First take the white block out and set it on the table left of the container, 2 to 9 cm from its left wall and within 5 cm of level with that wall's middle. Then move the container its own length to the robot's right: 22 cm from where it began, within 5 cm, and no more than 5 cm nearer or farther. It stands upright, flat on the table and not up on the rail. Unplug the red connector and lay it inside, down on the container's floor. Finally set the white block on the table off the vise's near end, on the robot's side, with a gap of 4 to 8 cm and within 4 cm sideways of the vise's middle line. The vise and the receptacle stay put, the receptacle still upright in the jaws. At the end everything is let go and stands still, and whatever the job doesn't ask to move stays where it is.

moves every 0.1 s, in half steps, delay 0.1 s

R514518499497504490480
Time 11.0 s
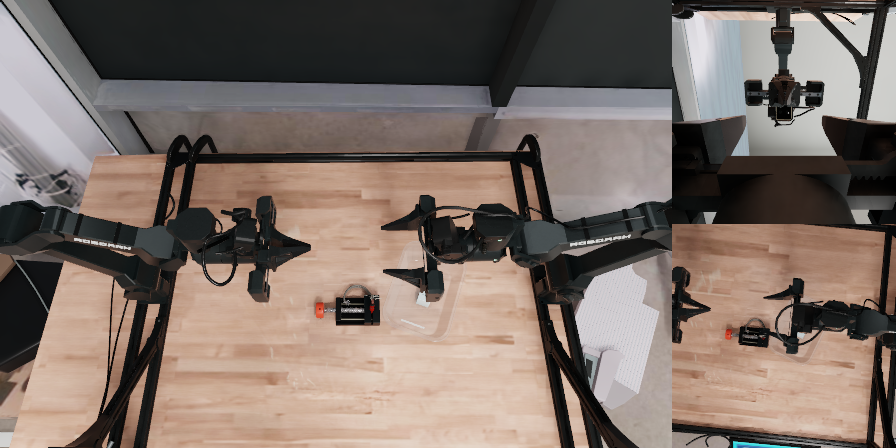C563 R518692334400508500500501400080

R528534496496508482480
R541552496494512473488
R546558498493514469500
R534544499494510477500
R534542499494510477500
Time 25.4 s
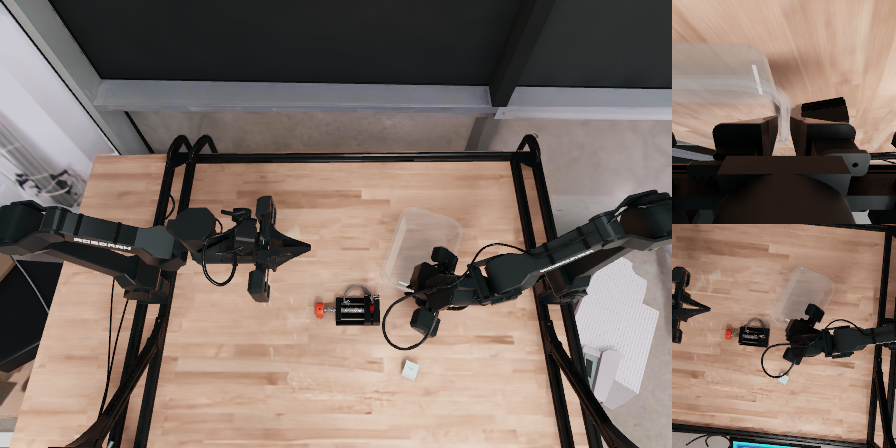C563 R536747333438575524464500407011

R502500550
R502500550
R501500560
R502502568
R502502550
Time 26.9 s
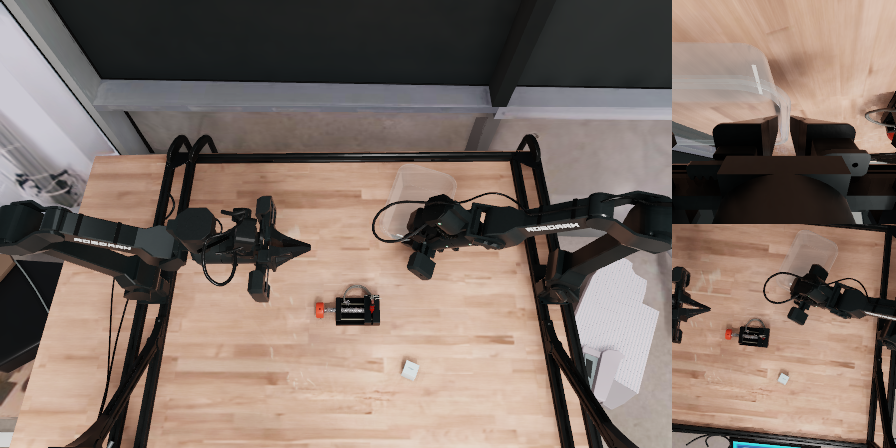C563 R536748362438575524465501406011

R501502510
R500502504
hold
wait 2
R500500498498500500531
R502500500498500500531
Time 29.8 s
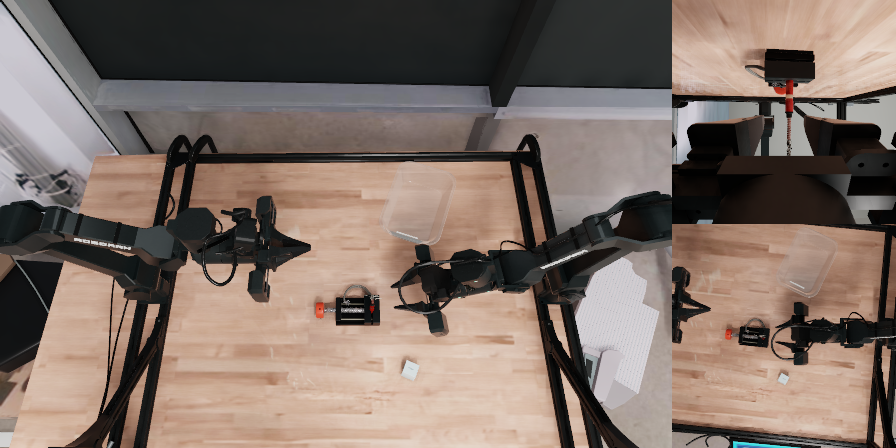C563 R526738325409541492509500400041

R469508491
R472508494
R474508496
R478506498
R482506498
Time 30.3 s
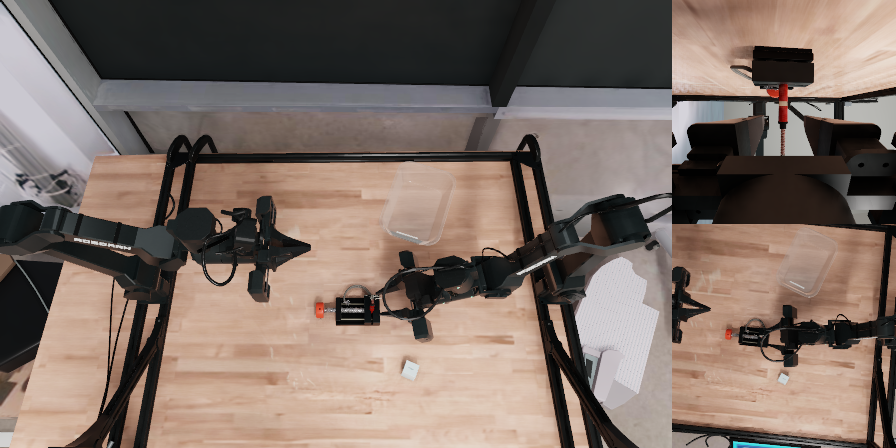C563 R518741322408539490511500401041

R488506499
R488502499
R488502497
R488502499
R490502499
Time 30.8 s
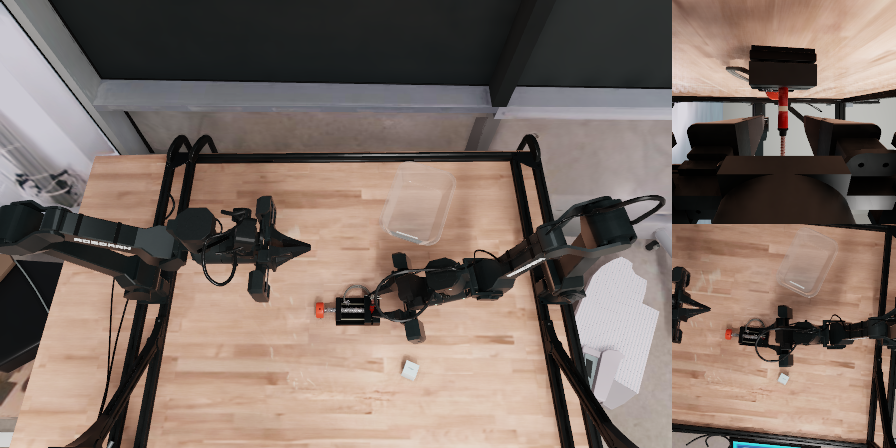C563 R515742322408539490511500401041

R494500499
hold
hold
hold
R500498500500500500460
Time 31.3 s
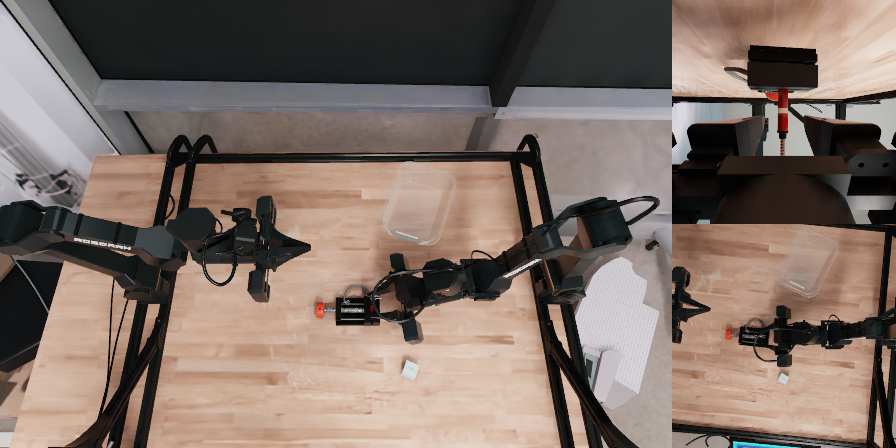C563 R514743322408539490511500401041

R500500500500500500460
R498500500500500500472
R500500500500500500490
R500498500500500502490
R500498500502500502490
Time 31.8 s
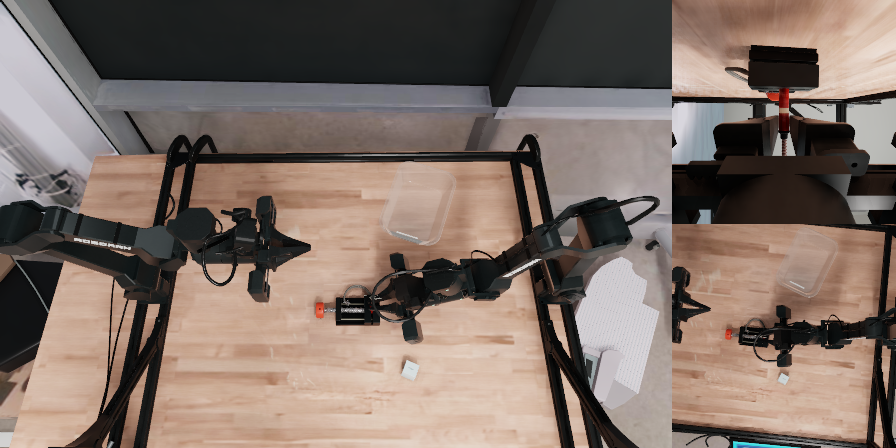C563 R514743322408539490511500401010

hold
hold
hold
hold
R501500506
R505500514
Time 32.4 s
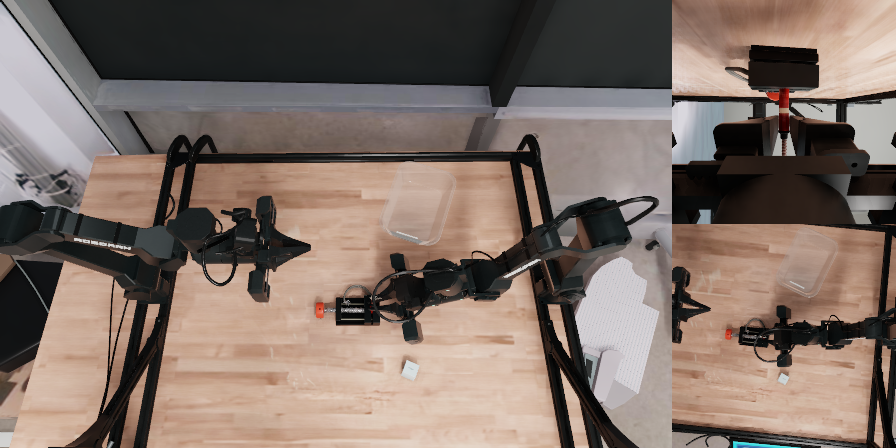C563 R514743322408538490511501401010

R505488512
R503476506
R501452506
R501432508
R499452506
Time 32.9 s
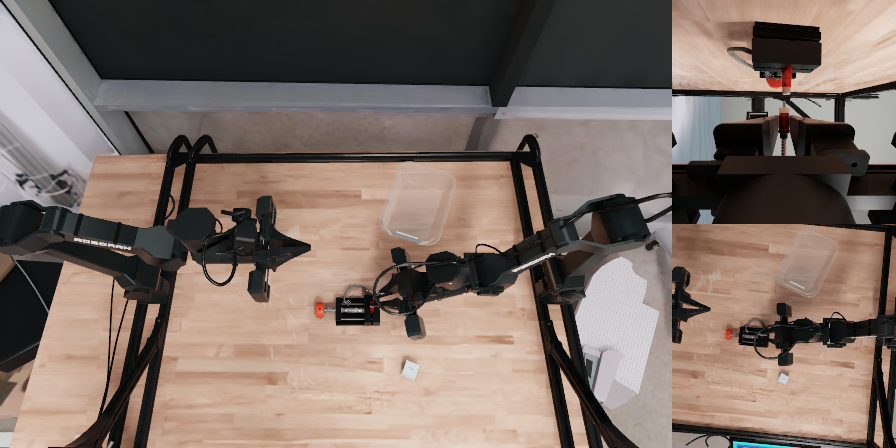C563 R514735323408538489512501401010

R502484502
hold
hold
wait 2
R510496519501498488490
R521492536506496478490
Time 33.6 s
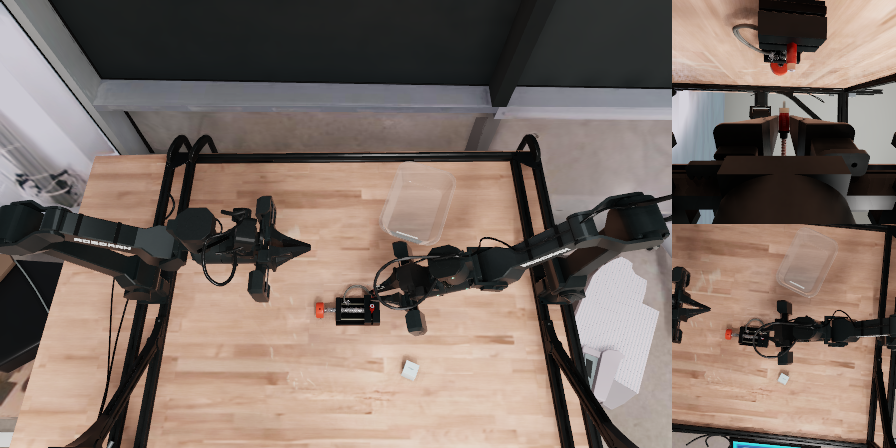C563 R514731324408539490511501401010

R528486551508494473490
R533488559509494469490
R524492542506496476490
R524494542506496476490
R530496553508496473490
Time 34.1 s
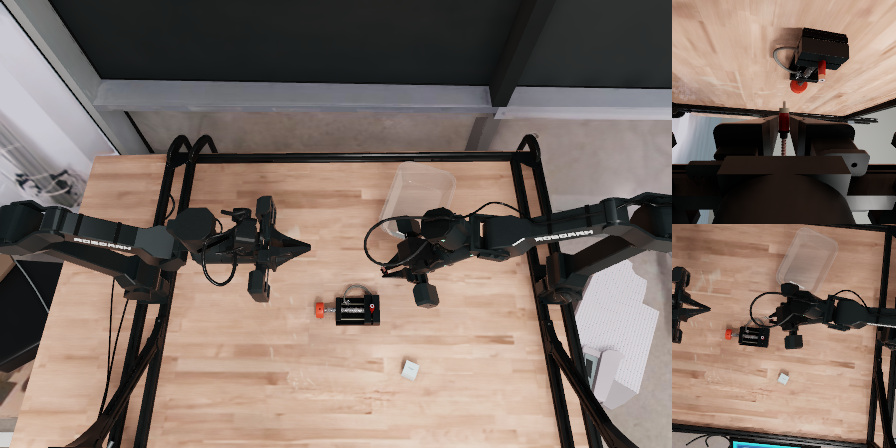C563 R521729336420559489516503401010

R524494544506496478490
R524500542506496478490
R529502555506496472490
R526504548506496476490
R526504544506494476490
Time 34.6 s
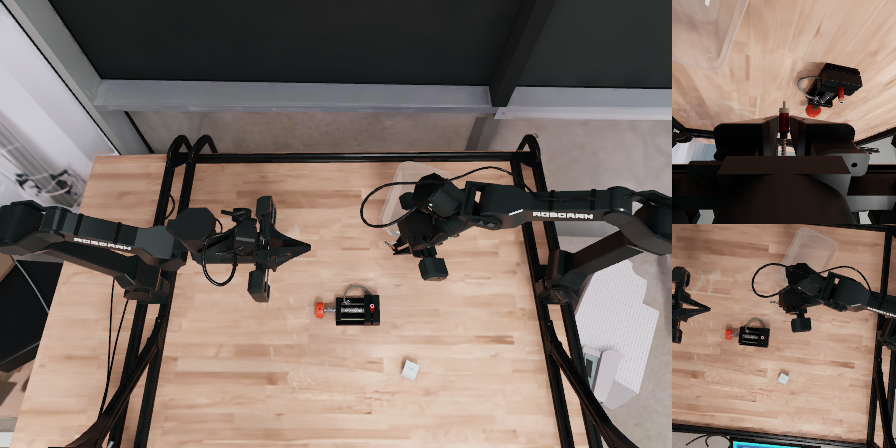C563 R528729349436576490520505402010

R531506555506496472490
R526502548508496479490
R526504548506496476490
R531502557508496473490
R526502548506496476490
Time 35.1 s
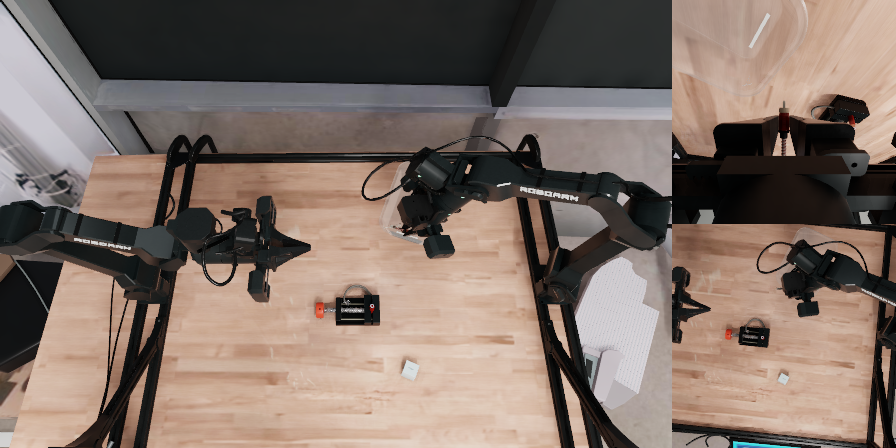C563 R535730361453588492525504403010

R526504546506496476490
R531504555506496472490
R528504547506496476490
R528506549506496474490
R529506557509496471490
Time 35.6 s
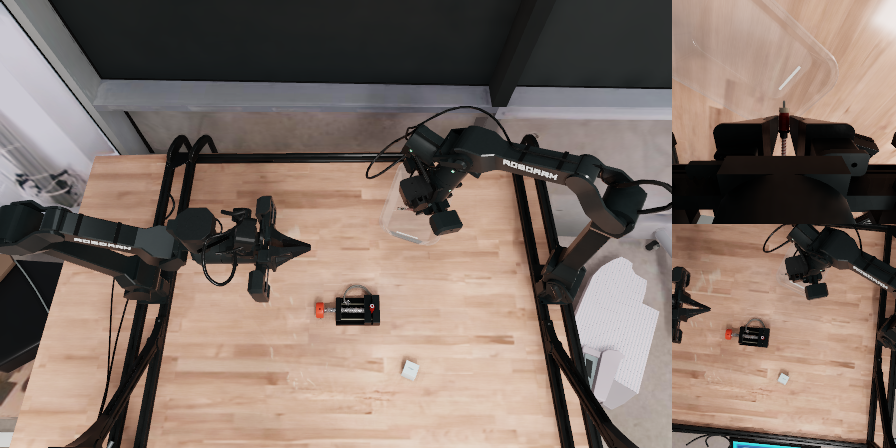C563 R542731373473596495530503405010

R526506548508496477490
R524520542506496476490
R526534546507496470490
R521526538506496476490
R512540523506496482490
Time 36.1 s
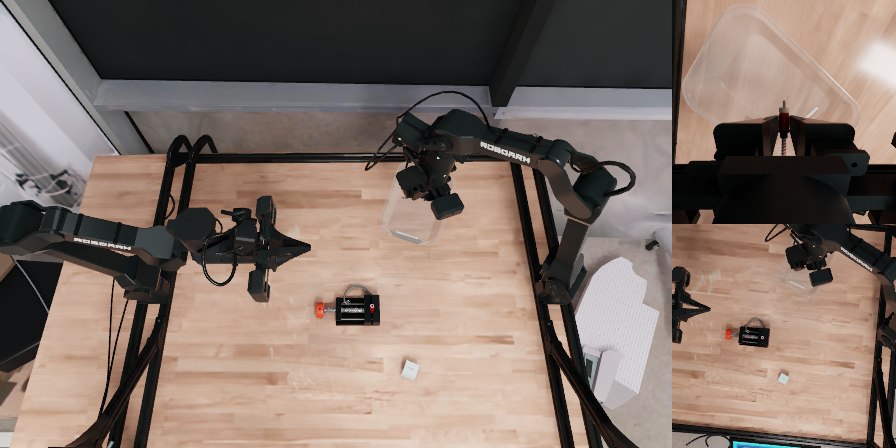C563 R549736385497600500535502406010

R505556514503496484490
R505564512503498484490
R505544508503498488490
R502536504
R500532502
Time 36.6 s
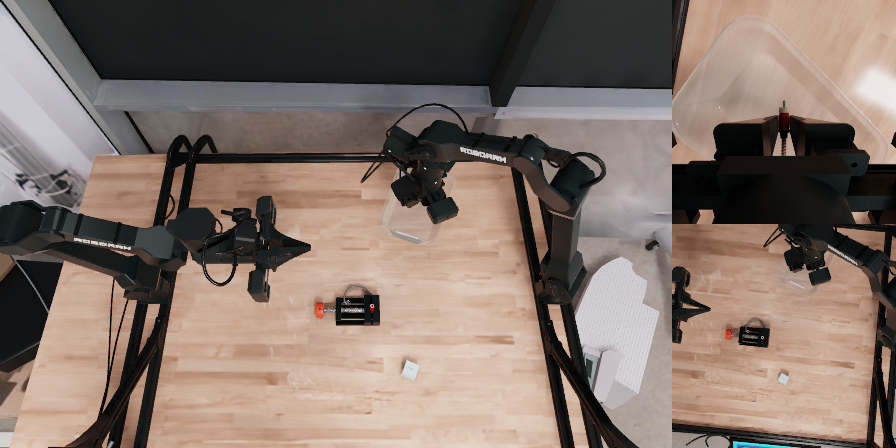C563 R551747388508600503537500407010

R500530502
R500524502
R500520500
R500516502
R498514500
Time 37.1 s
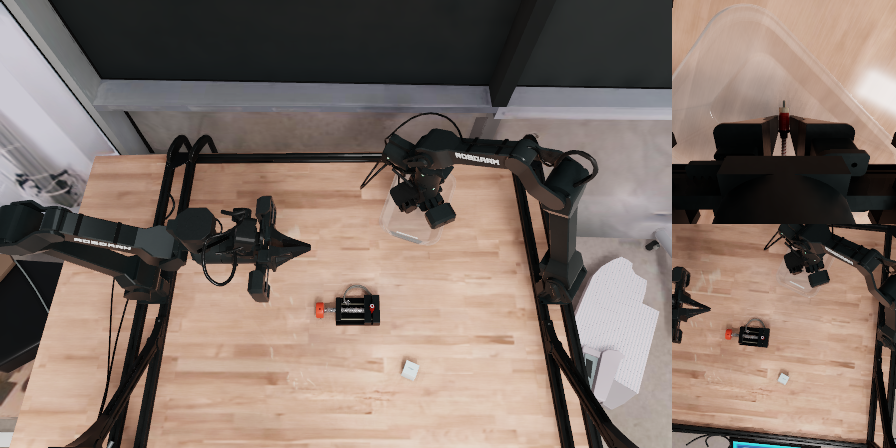C563 R551754389508600504537500407010

R498512500
R500512500
R500512500
R502510500
R500504500
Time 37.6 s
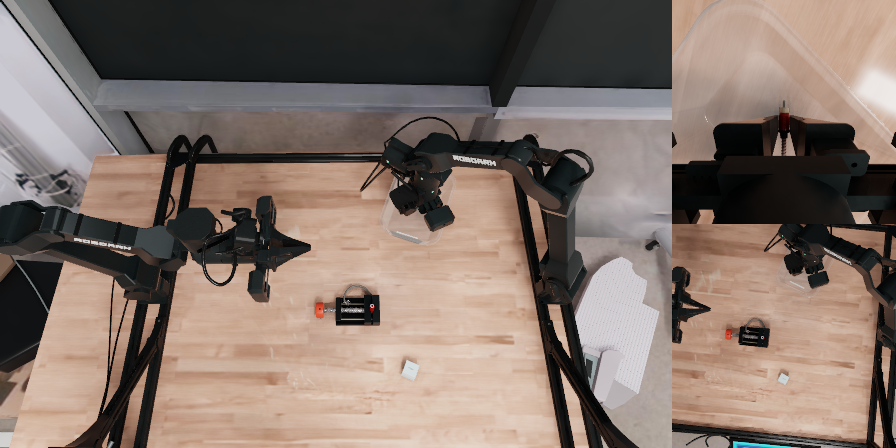C563 R551757389508600504537500407010

hold
hold
hold
R498500500500500500532
R500502500500500498532
R500500500500500500525
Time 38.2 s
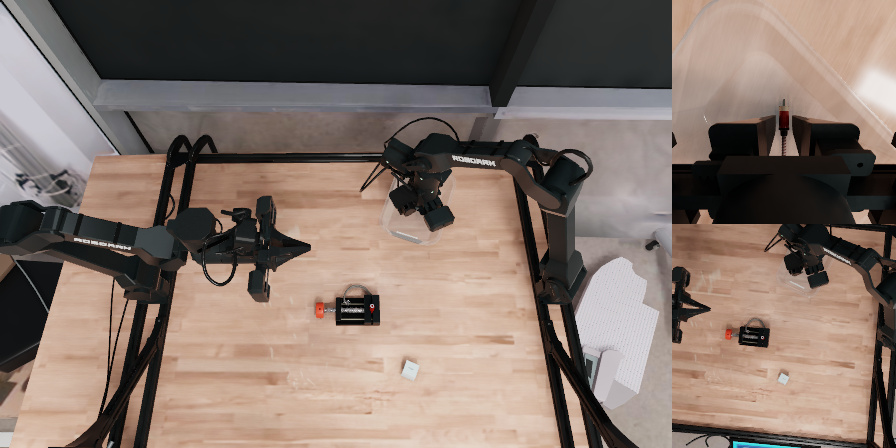C563 R551757389508600503537500407025

R500498502500500500507
hold
hold
hold
R502470498
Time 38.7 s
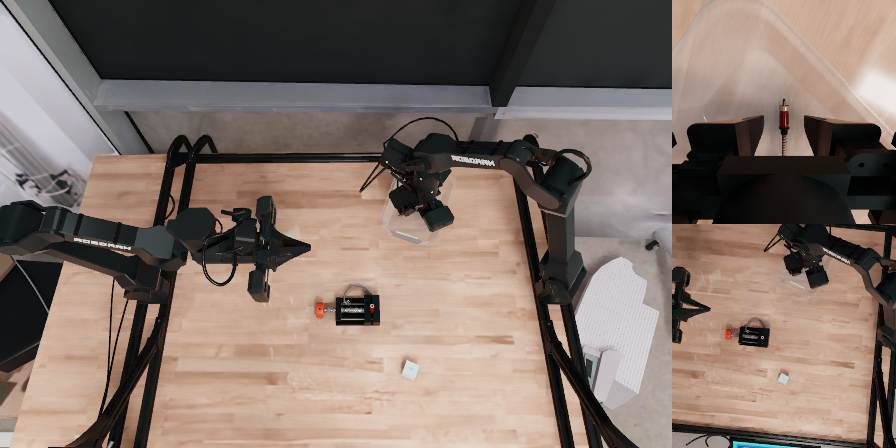C563 R551757389509600503537500407041

R502440498
R501408488500502502500
R502396476500506504500
R502424454499512508500
R499458438499516512500
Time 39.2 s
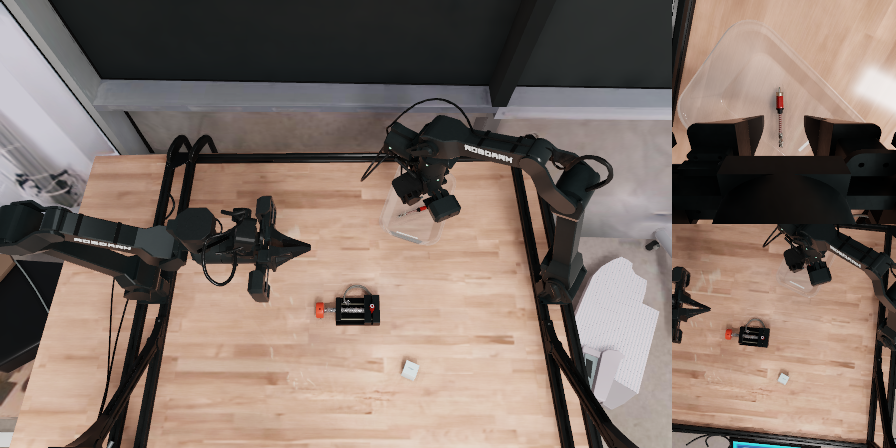C563 R551739385507600503535500406041

R498476430499518512500
R496486427499518512500
R497498425499518512500
R497502425499520512500
R498500454499512508500
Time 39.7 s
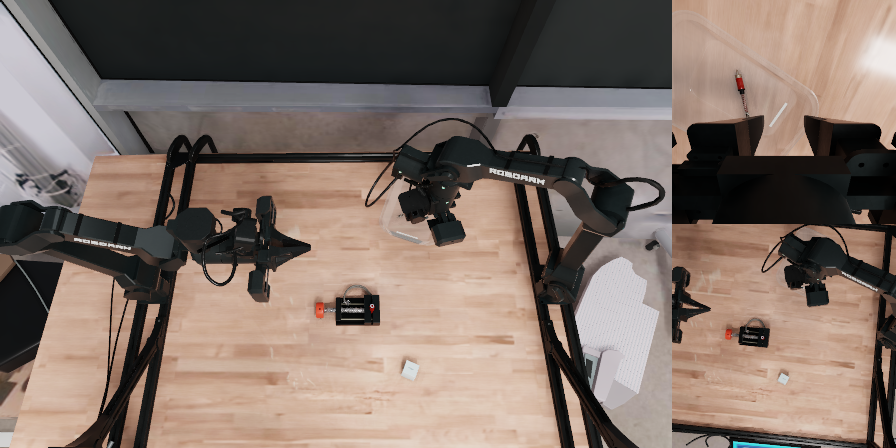C563 R551734368498600503520503402041

R498502452497512508500
R499502438499514510500
R497504423499520512500
R498502454499514508500
R498502454499512506500
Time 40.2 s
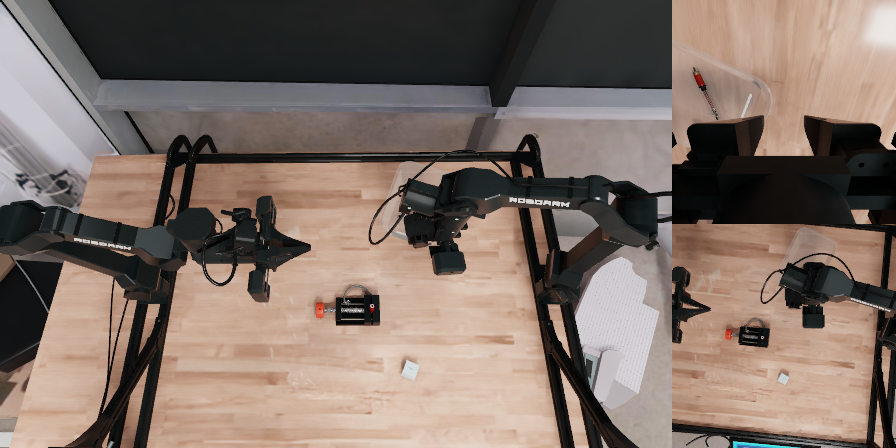C563 R550735353490600503506504400041

R499504442499514508500
R497506425497518512500
R498502454499514508500
R498504454499512508500
R497506442499514508500
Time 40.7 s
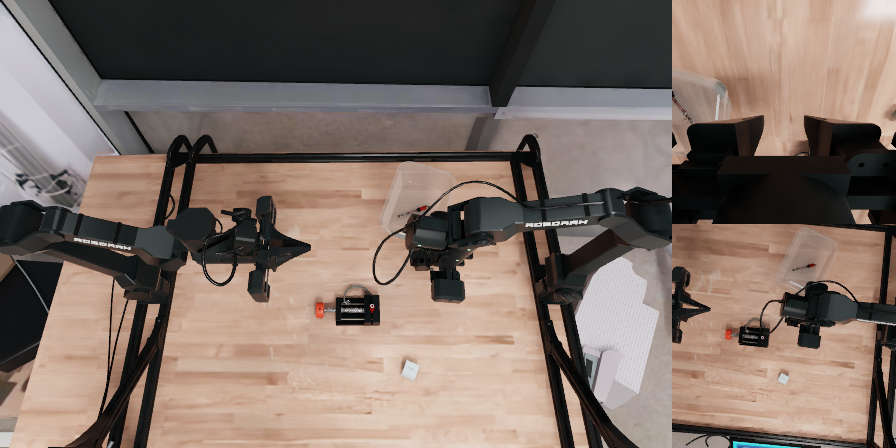C563 R549735340485599504495503400041

R494508427499518510500
R496504453499512508500
R496508455499510506500
R493510443499514508500
R492514427497516510500
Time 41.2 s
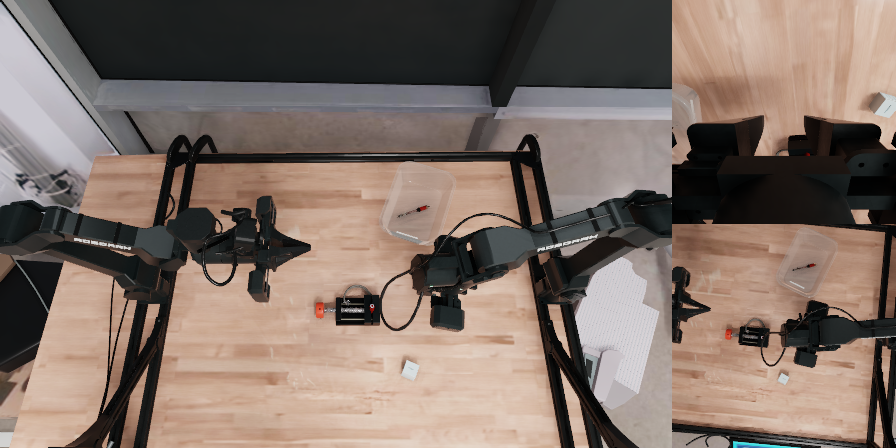C563 R548737325478597507483503401041

R494508455497512506500
R494510455500510504500
R491512443499512506500
R492514435499514508500
R492510453499510506500
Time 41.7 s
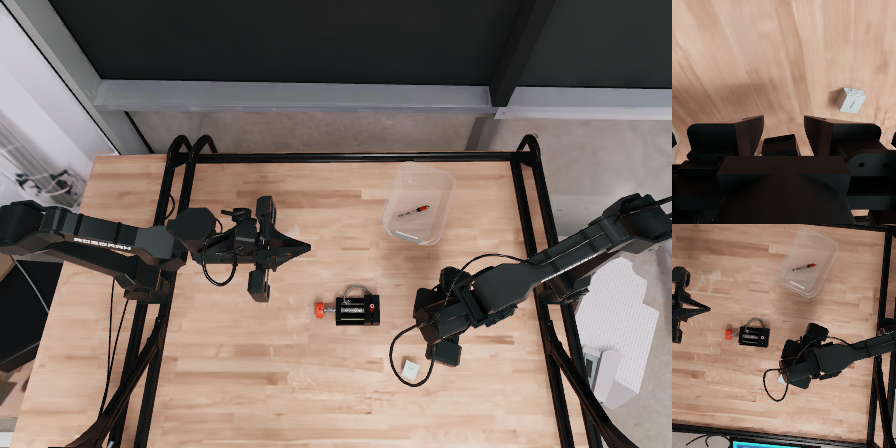C563 R547740312474596509473501404041

R493508463499508506500
R495508469500506504500
R494508473500506504500
R494504477500504502500
R498504482500504502500
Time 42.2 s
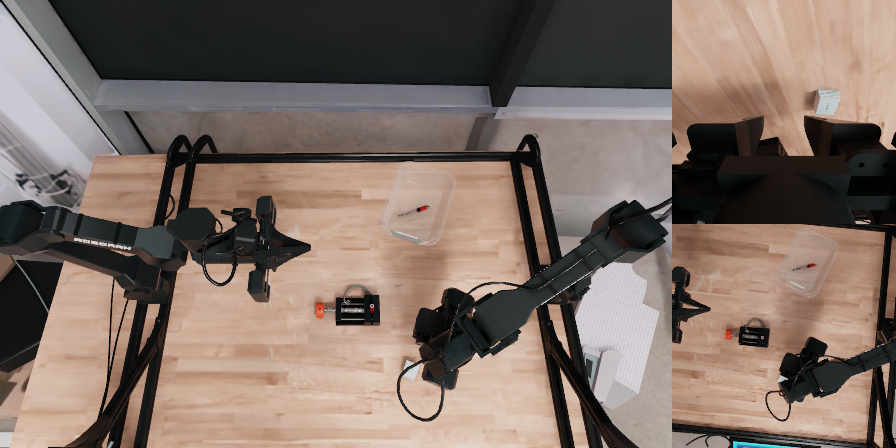C563 R545743302470595511466500406041

R497504486
R499504488500504502500
R497504488
R497502488
R497500488500502502500
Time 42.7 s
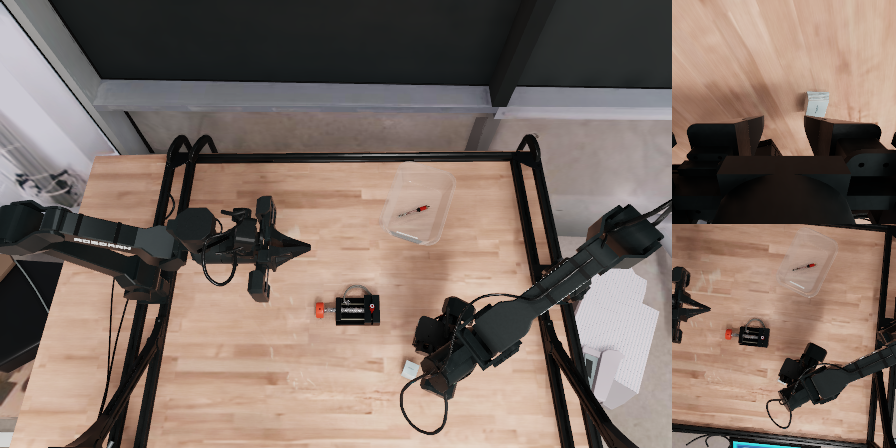C563 R545744299469594512463500407041

R499500492
hold
hold
hold
hold
R489504485500500500519
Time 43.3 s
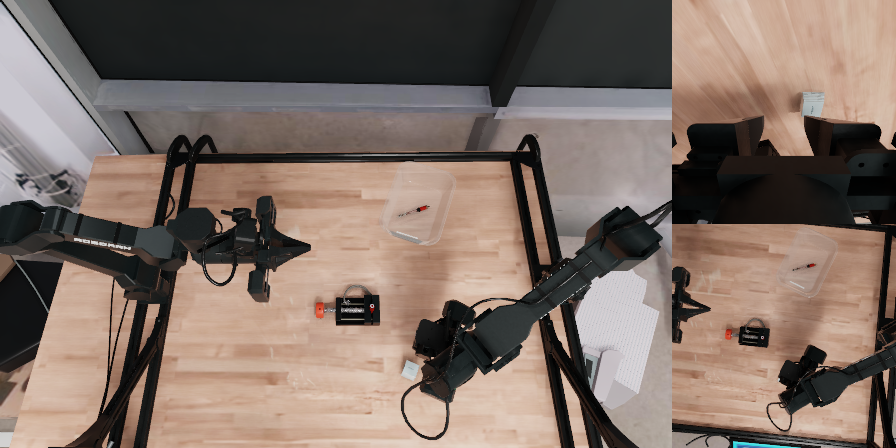C563 R544744297468594512462499407041

R479508470500500500519
R469522465498500500511
R468530471
R474530478
R483518482
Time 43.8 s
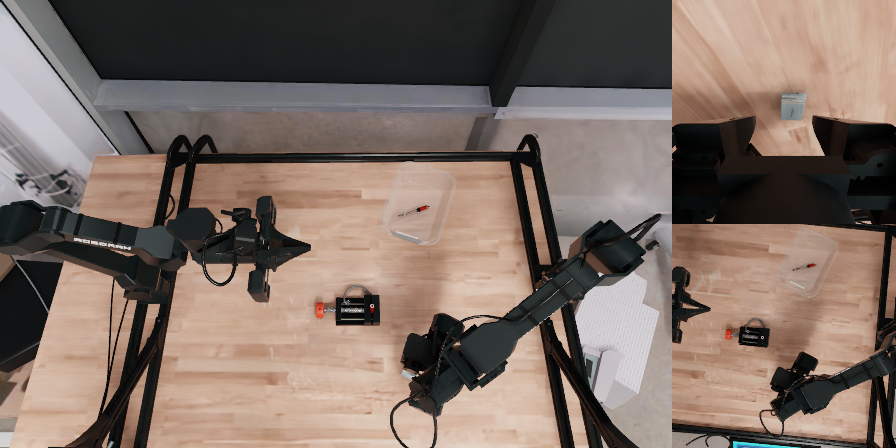C563 R539748292469594512463499407059

R489518491
R490520499
R494520501
R496516502
R496514502
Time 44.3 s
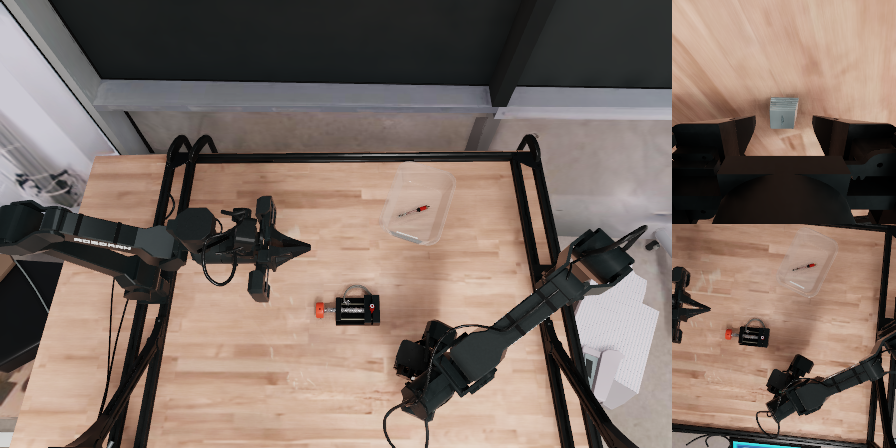C563 R536753290469594512462499407059

R496512500
R496510500
R496510500
R498512502
R500506500
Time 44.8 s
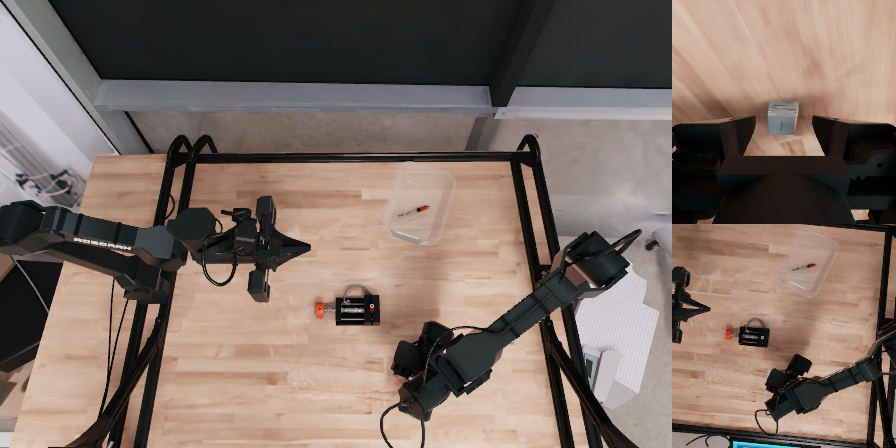C563 R535757290469594512462499407059

hold
hold
hold
R500500500500500500460
R498500500500500500460
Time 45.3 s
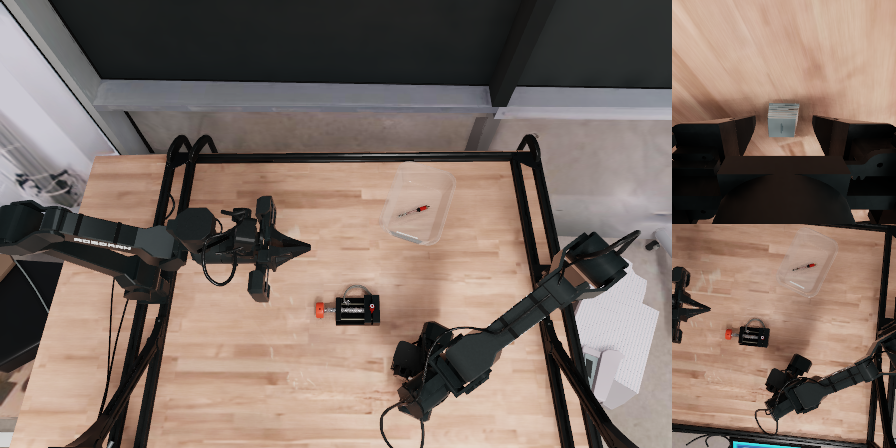C563 R535757290469594512462499407053

R500500500500500500460
R498498500500500500471
R500500500500500500472
R498498500500500500472
R501478510
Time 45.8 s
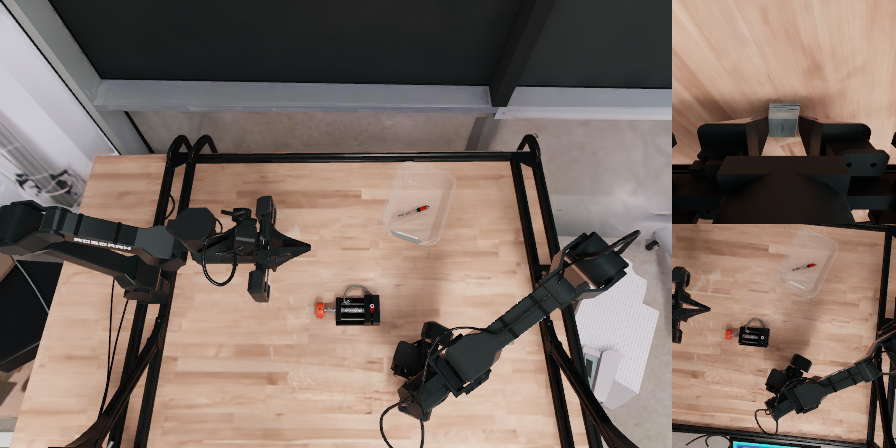C563 R535757290469594512462499407029

R502456518500496500490
R502454540500488502490
R503464558502480502490
R505478557502482500490
R507490557502478500490
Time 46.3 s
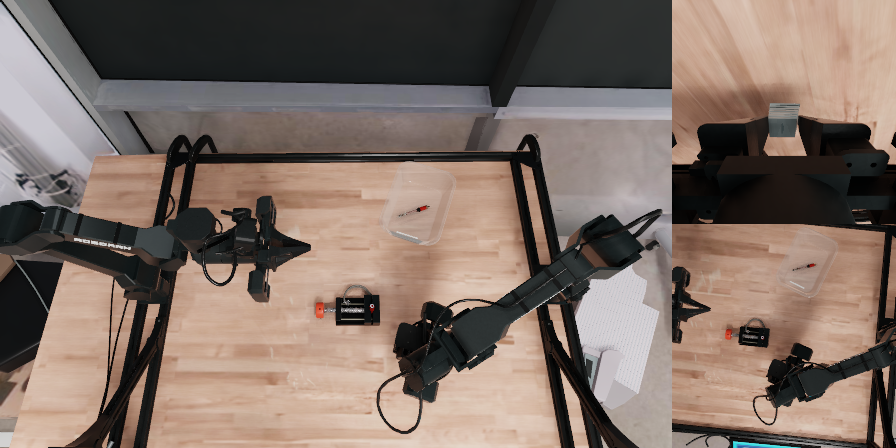C563 R536749299468594509471499404029

R509500563502474500490
R505502555502478500490
R504508551502480500490
R503512553500482500490
R503512553502482500490
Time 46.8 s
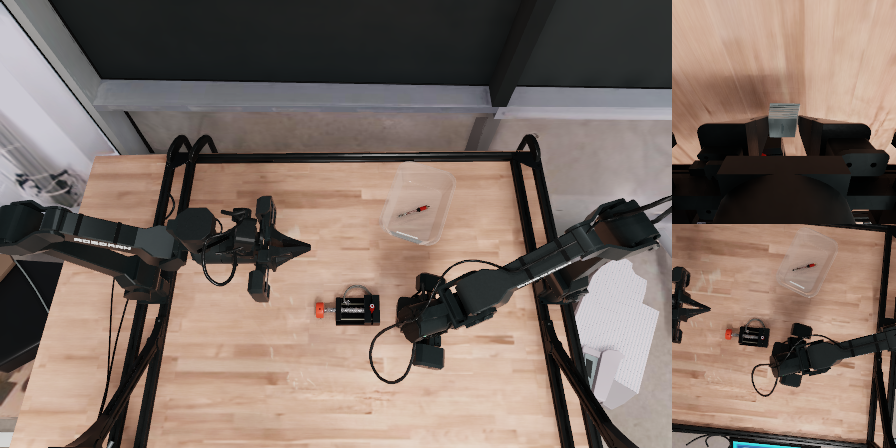C563 R537749313466594503489499401029

R503508532500488500490
R500516518500492500490
R501522512
R501522510
R501518508500498500490
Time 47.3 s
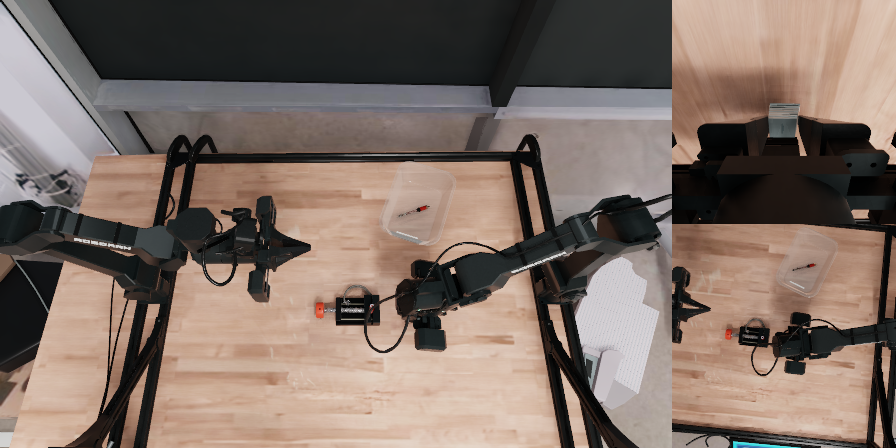C563 R538753320466594500497499400029

R501516506
R500514504
R501514506500498500490
R501512506
R502512504
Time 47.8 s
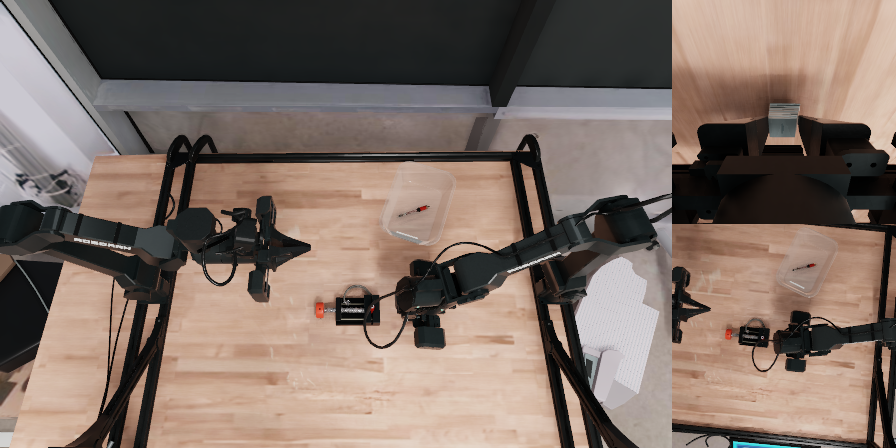C563 R538756321466594500498499400029

R500508504
R500504502
hold
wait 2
R500500500500498500523
R500500500500498500523
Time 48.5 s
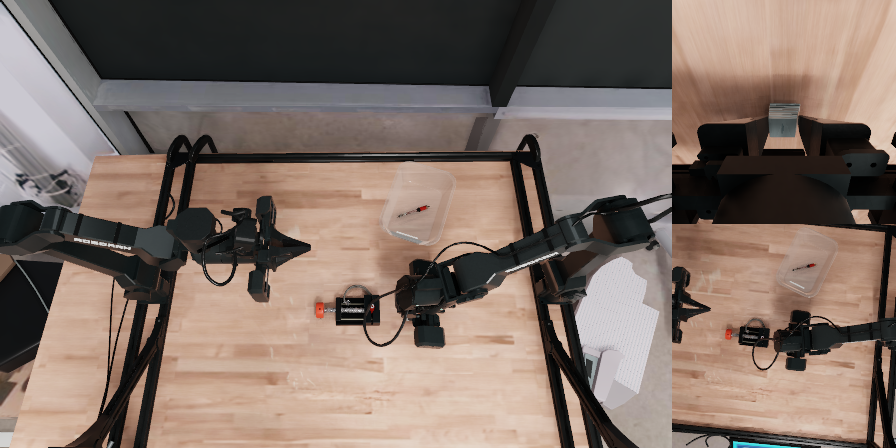C563 R538757322466594499499499400029

R500500502502500500520
hold
hold
hold
hold
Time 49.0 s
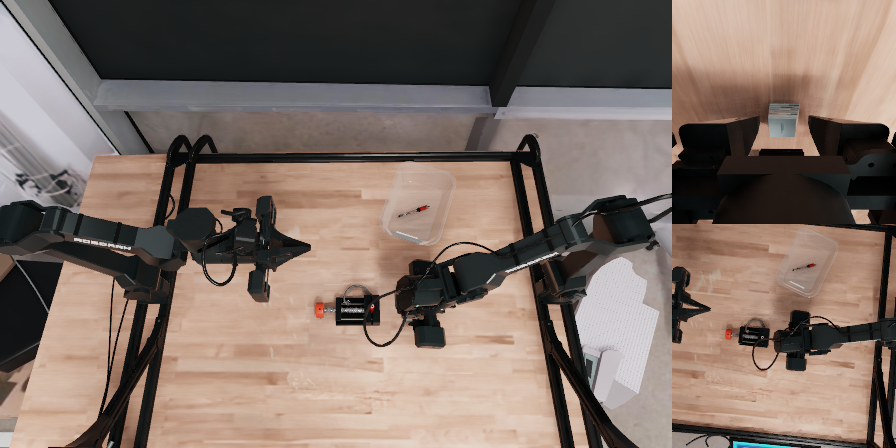C563 R538757322466594499500499400051

R506476501
R514452501
R530426499500502504500
R540416500499502508500
R552416499499500514500
R558418499500500520500
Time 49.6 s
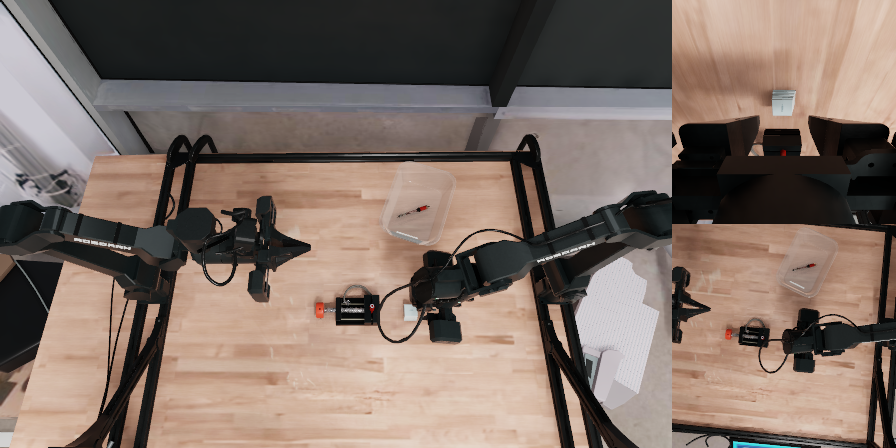C563 R543744322463593500499499400051

R558426499500500520500
R554434501501500516500
R530462501501500510500
R510488501
hold
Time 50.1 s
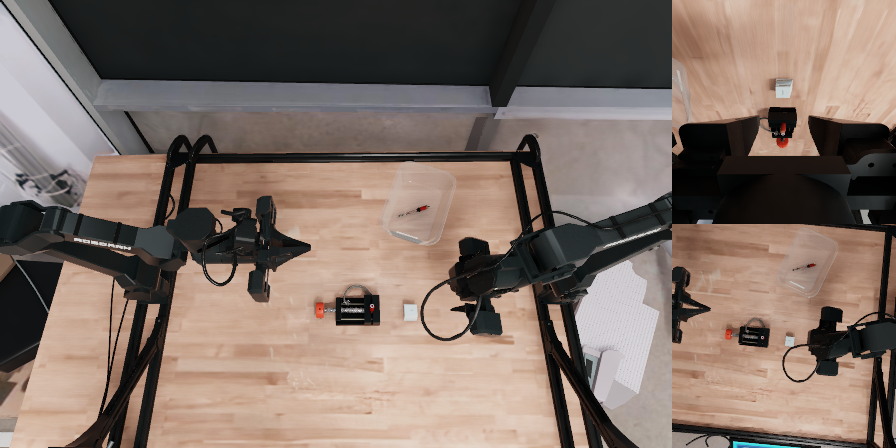C563 R555727321450587500500500400051

hold
hold
hold
hold
hold
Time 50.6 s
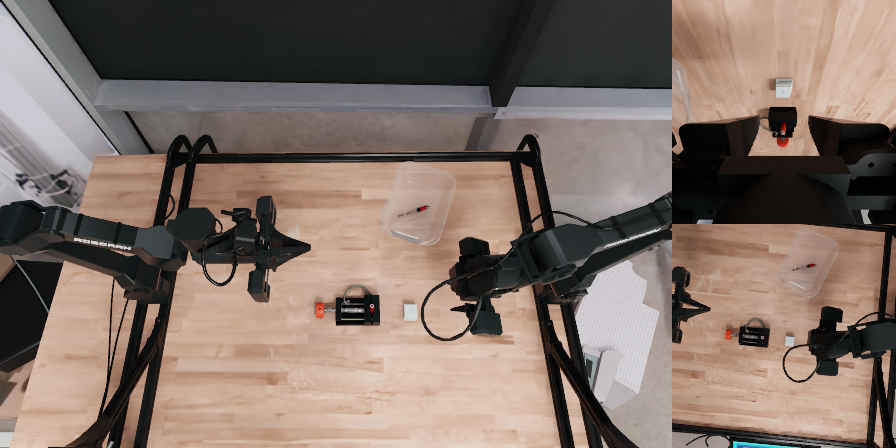C563 R555727322450587500500500400051

hold
hold
hold
hold
hold
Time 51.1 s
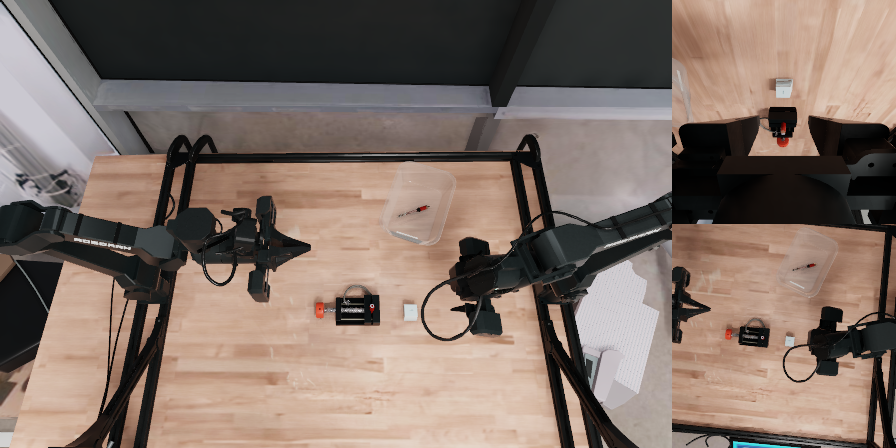C563 R555727322450587500500500400051

hold
hold
hold
hold
hold
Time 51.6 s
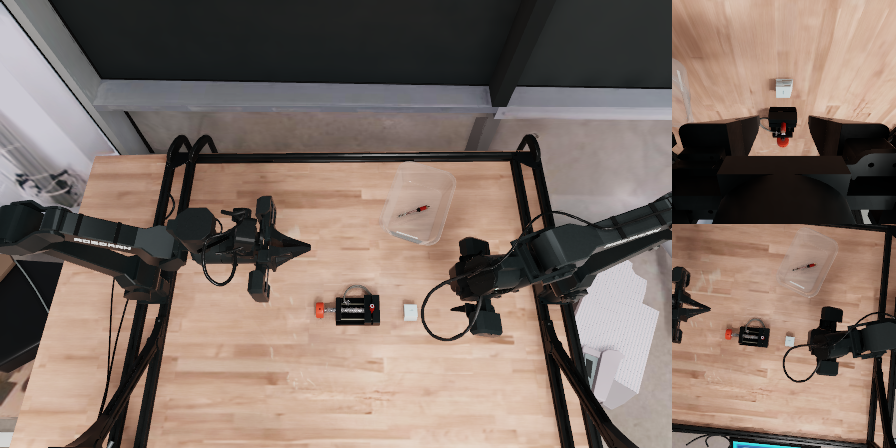C563 R555727322450587500500500400051

done
